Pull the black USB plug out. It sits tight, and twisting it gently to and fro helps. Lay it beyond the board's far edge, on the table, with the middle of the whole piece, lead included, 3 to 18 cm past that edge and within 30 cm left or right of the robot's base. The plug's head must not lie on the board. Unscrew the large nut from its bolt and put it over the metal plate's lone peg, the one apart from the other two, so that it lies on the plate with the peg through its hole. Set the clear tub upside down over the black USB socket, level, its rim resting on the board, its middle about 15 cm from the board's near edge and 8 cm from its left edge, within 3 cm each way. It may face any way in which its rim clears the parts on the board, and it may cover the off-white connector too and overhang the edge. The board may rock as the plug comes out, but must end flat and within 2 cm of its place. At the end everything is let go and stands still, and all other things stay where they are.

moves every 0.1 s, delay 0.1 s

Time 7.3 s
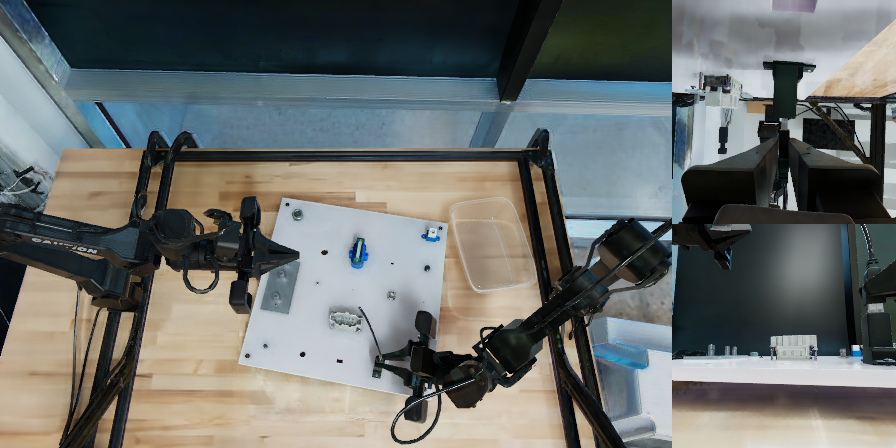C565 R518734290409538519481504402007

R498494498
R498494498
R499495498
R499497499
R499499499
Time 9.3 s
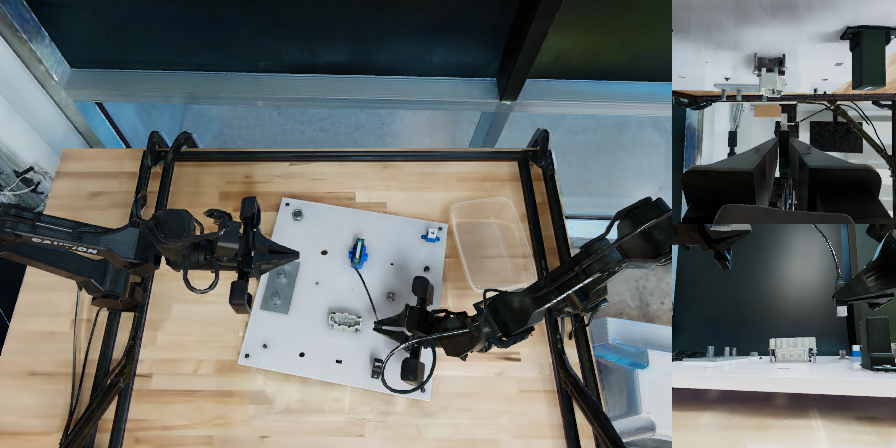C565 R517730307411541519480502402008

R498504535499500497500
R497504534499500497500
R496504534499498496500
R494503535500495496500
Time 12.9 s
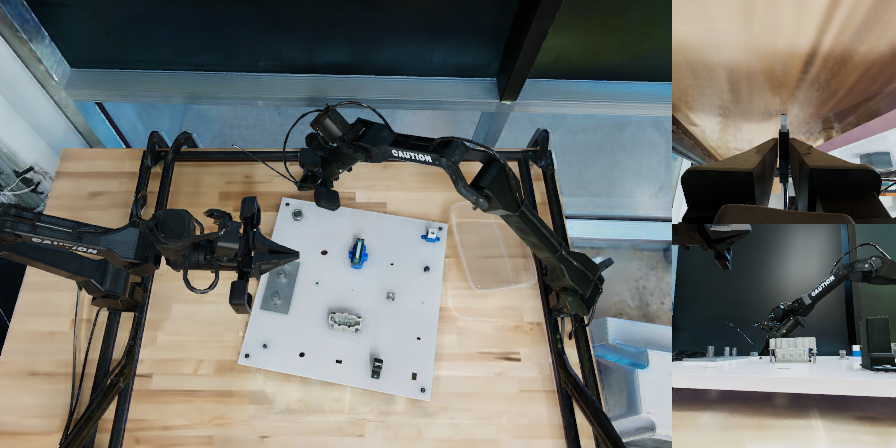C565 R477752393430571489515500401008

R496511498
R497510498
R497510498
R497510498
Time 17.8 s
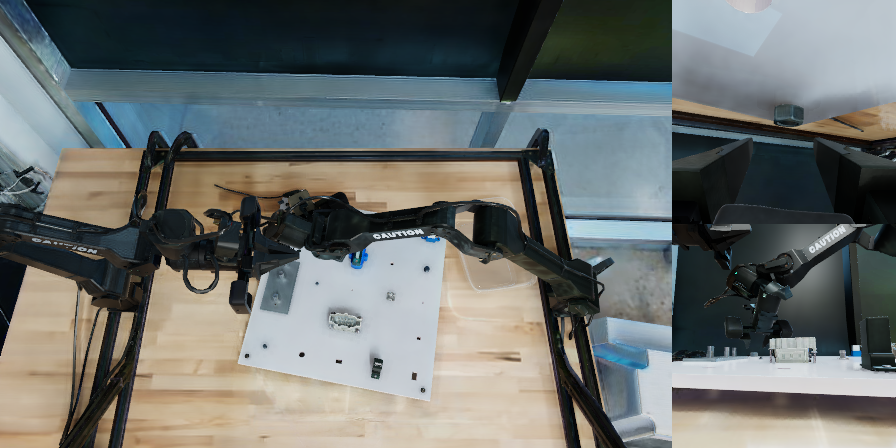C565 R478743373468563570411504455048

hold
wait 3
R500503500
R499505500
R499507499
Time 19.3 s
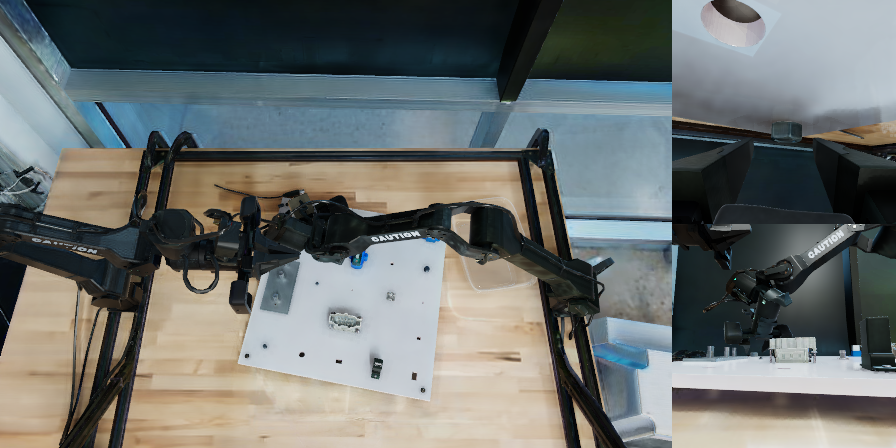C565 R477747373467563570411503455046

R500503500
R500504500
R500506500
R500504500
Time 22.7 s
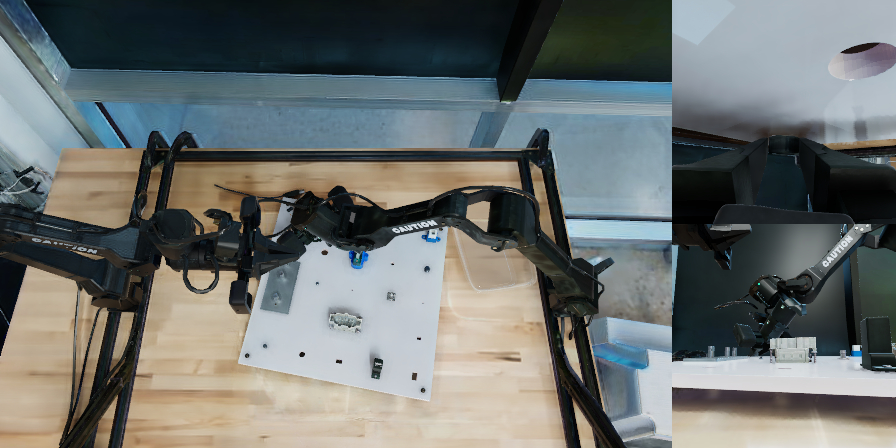C565 R477749373444563553432502427024

R499500499500480500490
R500500500500500500490
R500500500500500500490
hold
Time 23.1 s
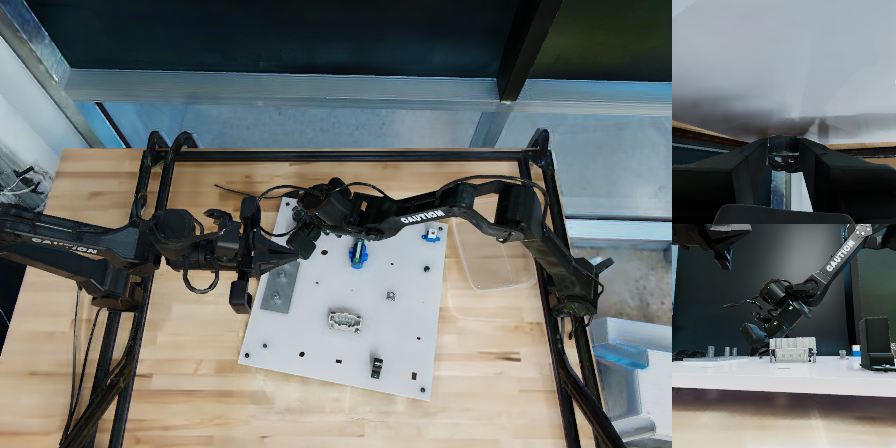C565 R478749373437564544444501417024

R500500501500496500490
hold
hold
hold
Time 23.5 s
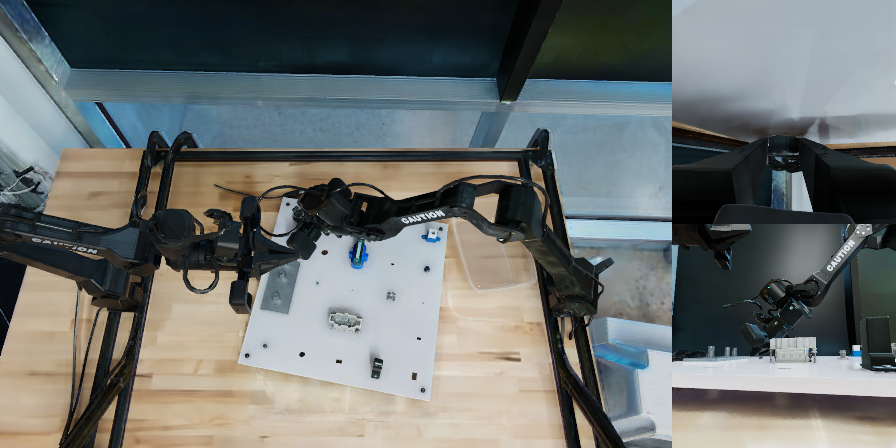C565 R478749373436564542446501416024

R499499499500492500490
R500497499500485500490
R500498499500481500490
R500498498500481500490
R500498498500481500490
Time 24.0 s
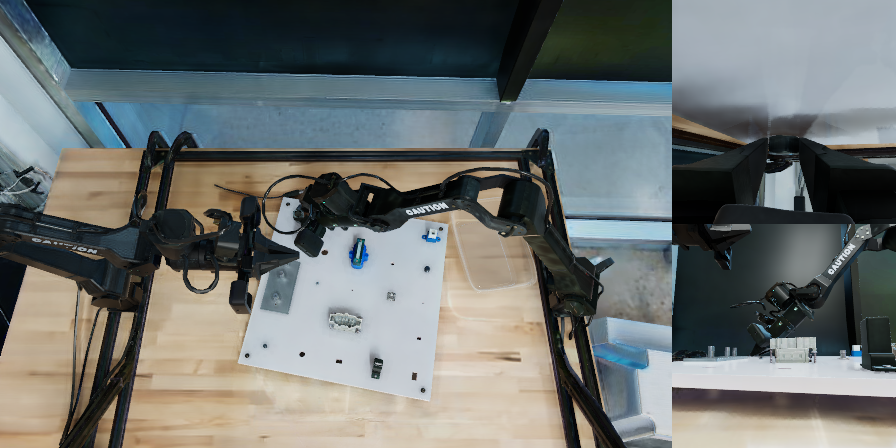C565 R478749373429564529463501407024

R500499498500481500490
R499499497500481500490
R500498498500481501490
R499498497500481501490
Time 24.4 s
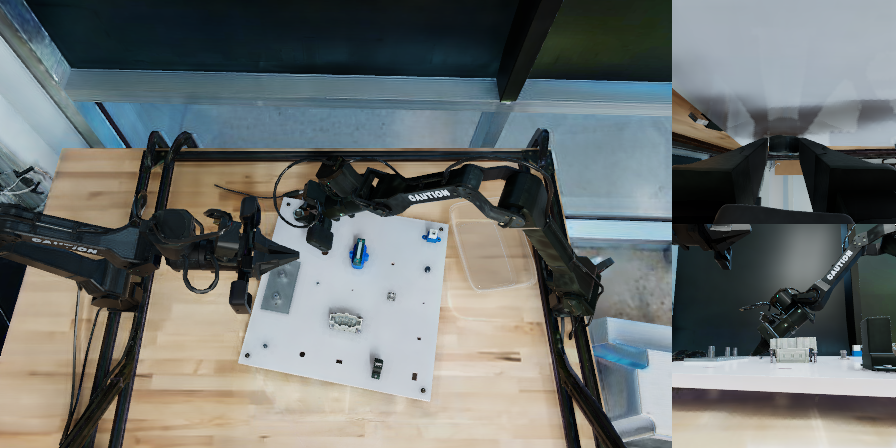C565 R478749373424564509488500401024

R499499498500481500490
R499498497500481500490
R499498497500481501490
R500499497500481501490
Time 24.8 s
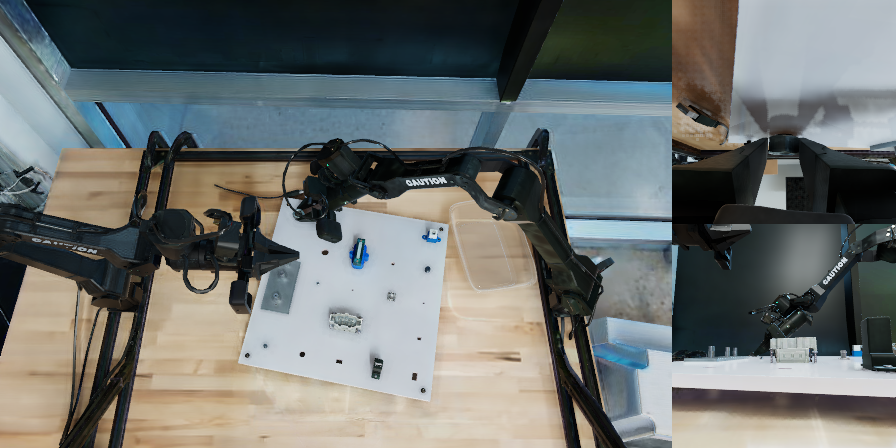C565 R478749373424564489513499401024

R500499496500481500490
R499499496500480500490
R499499497499481500490
R500497497499488500490
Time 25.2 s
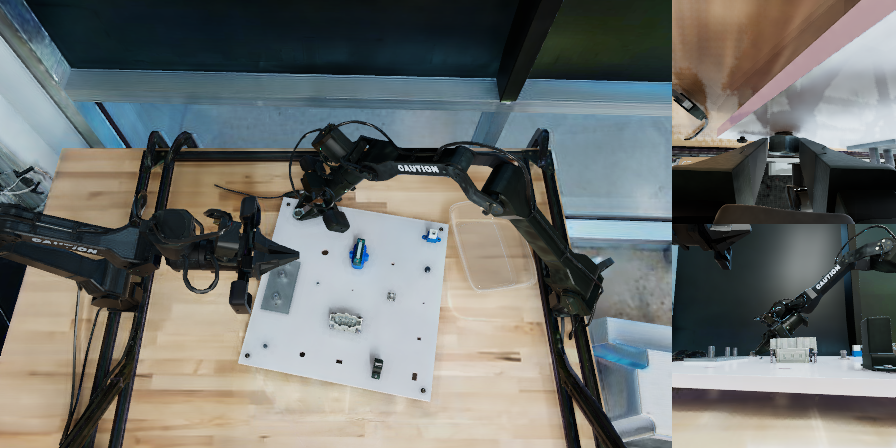C565 R478748373429563469538498408024

R500497496500496500490
R499496498
R499495498
R499495497
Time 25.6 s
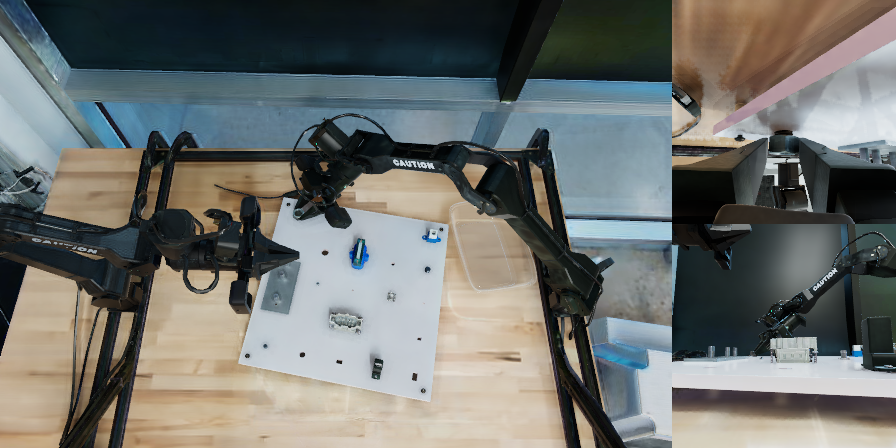C565 R478748373431564465544498410024

R499496497
R499497497
R499497497
R499499498
R499499497
R499498498
hold
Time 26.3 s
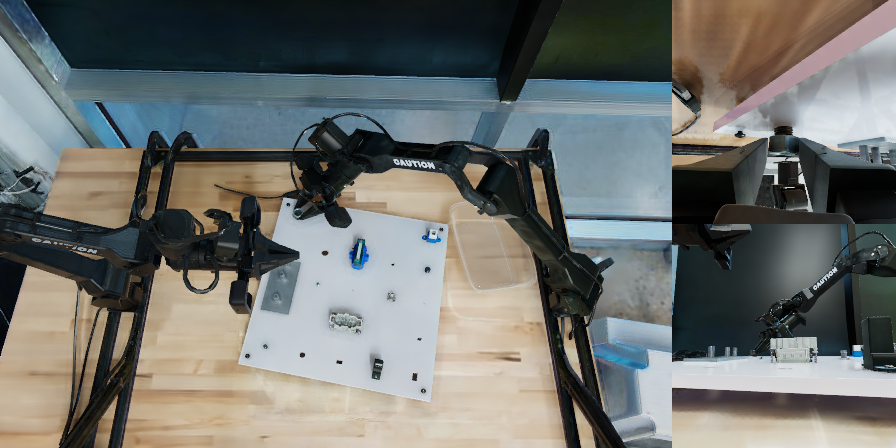C565 R478747373431564465544498410024

hold
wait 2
R500490501500503500490
R499479502500506500490
R497481487500505500490
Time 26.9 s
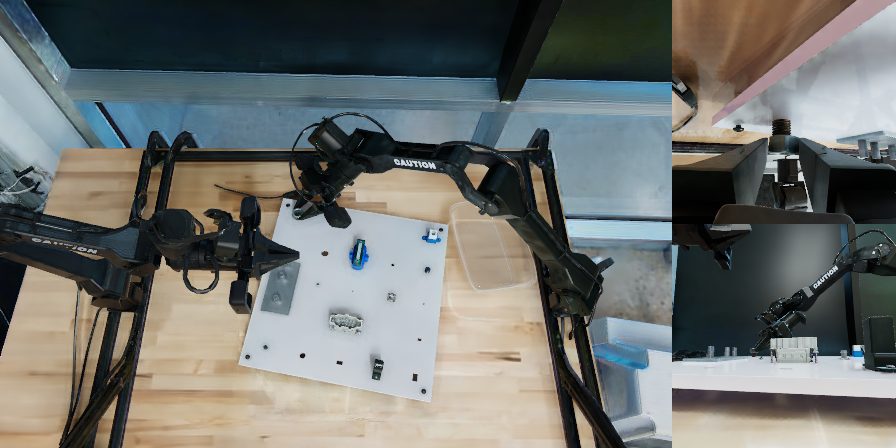C565 R478745372431563465543498410024

R495488475500503500490
R495495471
R494496471
R494499470
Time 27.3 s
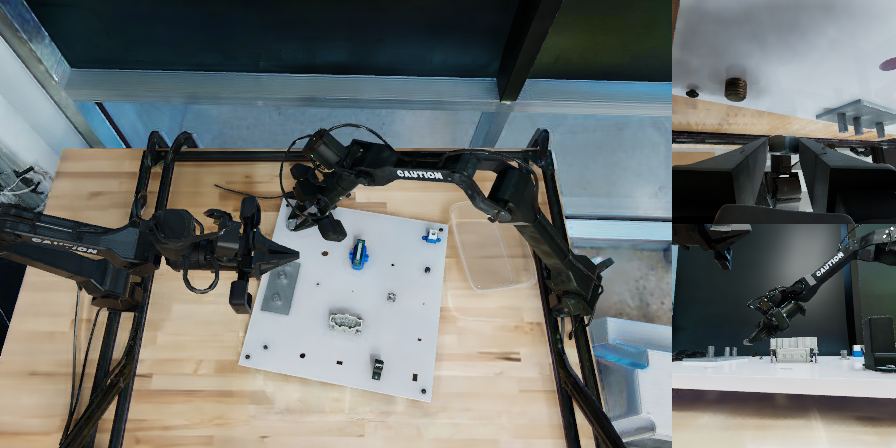C565 R476740362430563467541497409024

R493499467
R493500466
R493499468
R493500468
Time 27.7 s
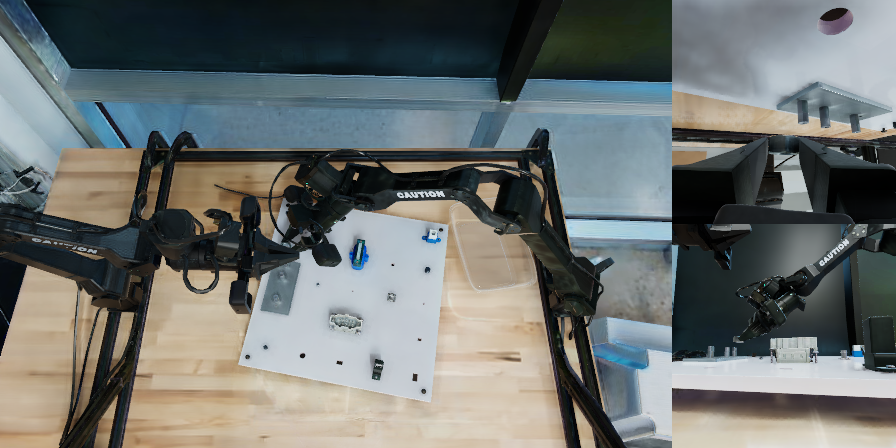C565 R473739347430563467541497409024

R493501468
R494500471
R495500476
R496500484
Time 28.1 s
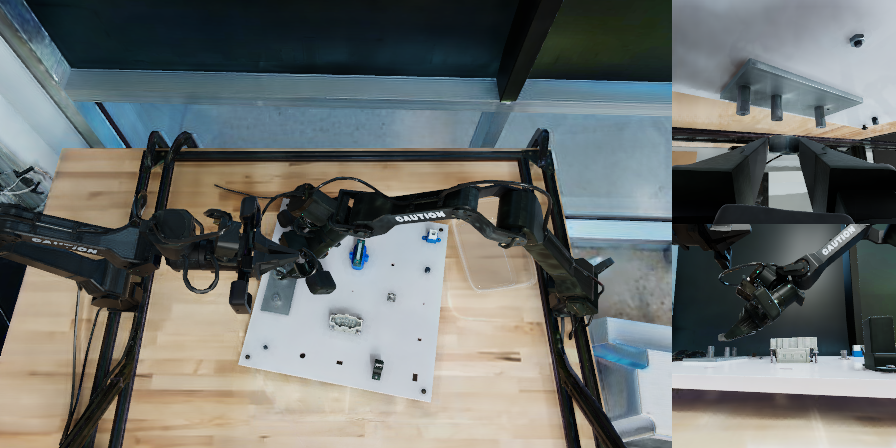C565 R470739334430564467541498409024

R496501488
R497502490
R497502492
R498503494
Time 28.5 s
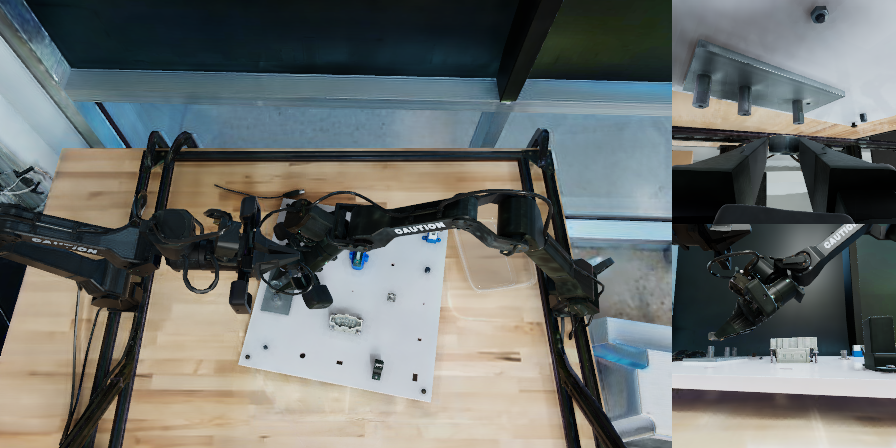C565 R469739327430564467541498409024

R498502496
R498501497
R498502498
R498502497
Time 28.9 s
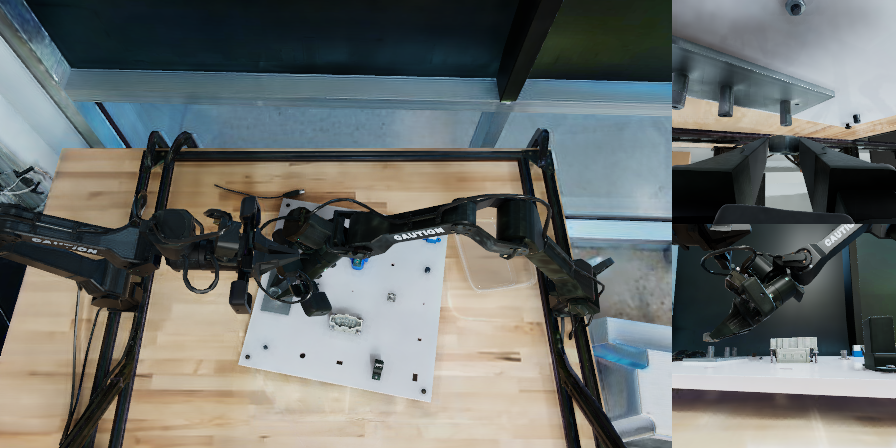C565 R468740324430564467541498409024

R498502497
R499501499
hold
R499499503
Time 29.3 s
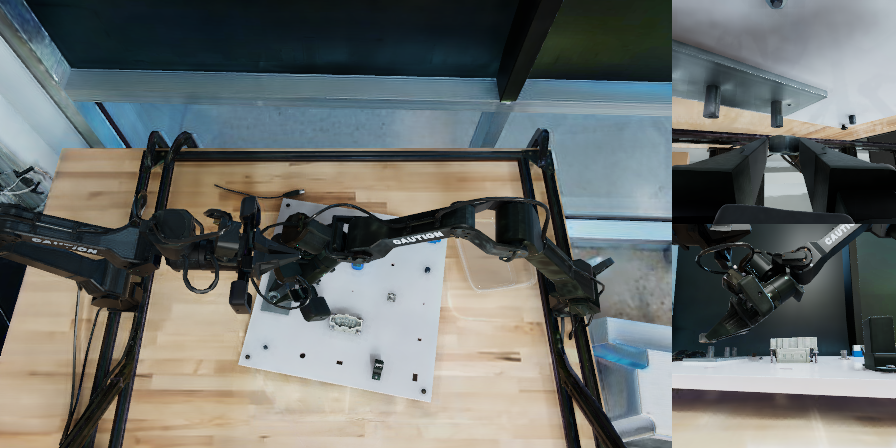C565 R468741322430564467541498409024

R500501504
R500501503
R499499503
hold
hold
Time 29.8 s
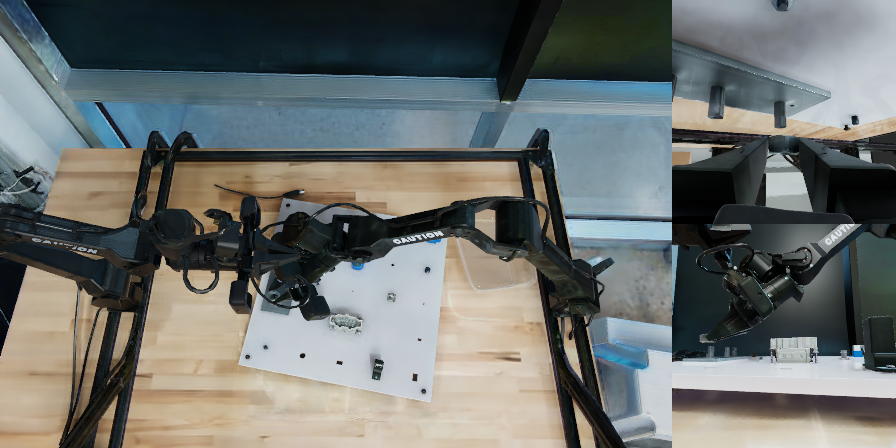C565 R468741323430564468540498408024

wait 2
R501501502
R503502504
R502500504
R501502502
R500504500
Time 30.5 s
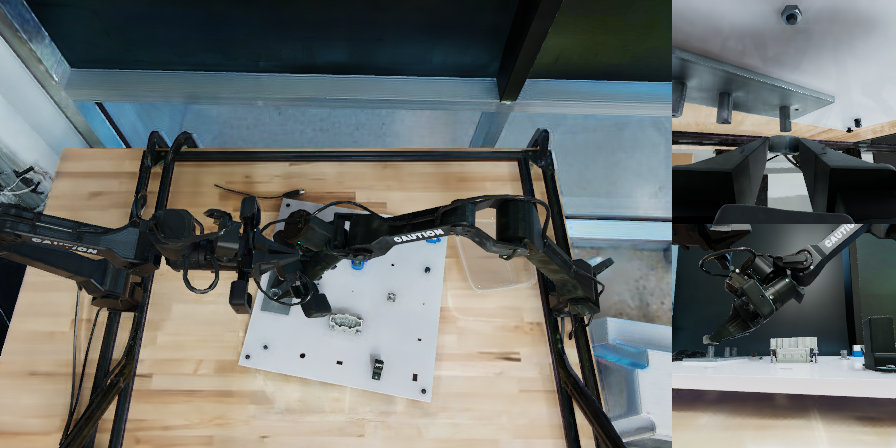C565 R468741325430564469539498408024

R500503499
R500503500
R500504500
R500506500
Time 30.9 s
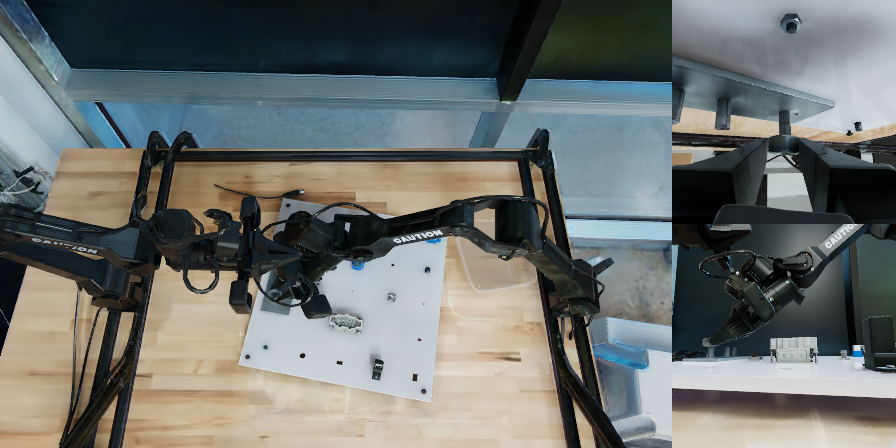C565 R468743324430564469540498408024

R500506500
R500505500
R500505499
R500506500
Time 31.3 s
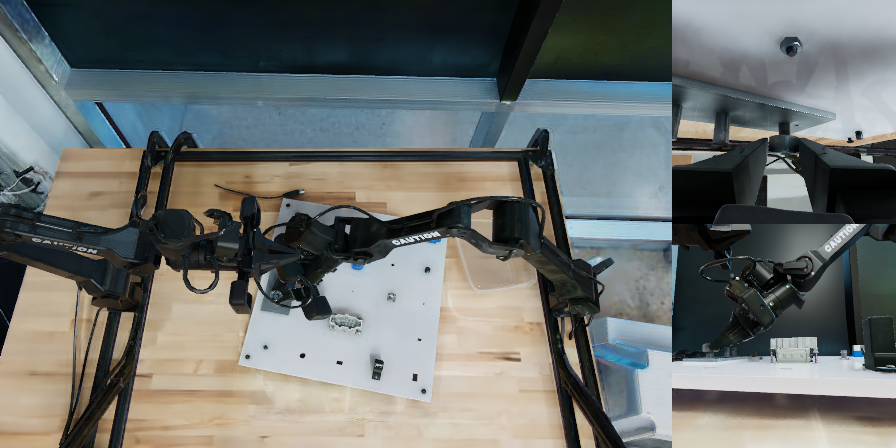C565 R469745324430564469540498408024

R500506500
R500505500
R500504500
R501505500
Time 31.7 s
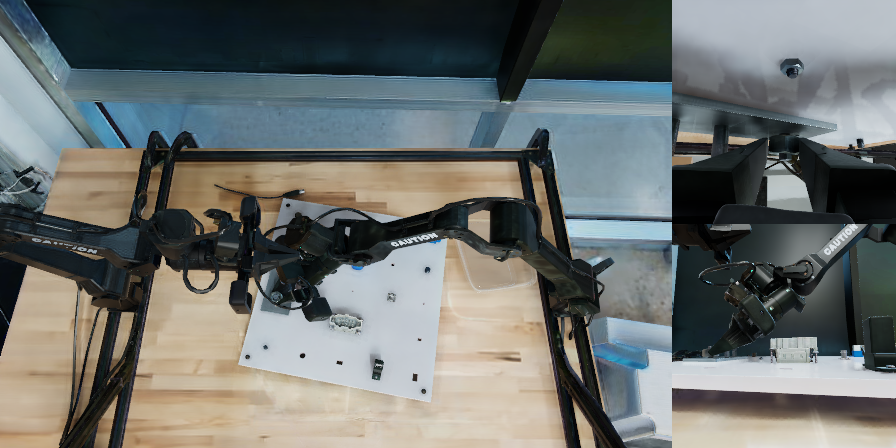C565 R469747324430564469540498408024

R500504500
R500504500
hold
R500500500
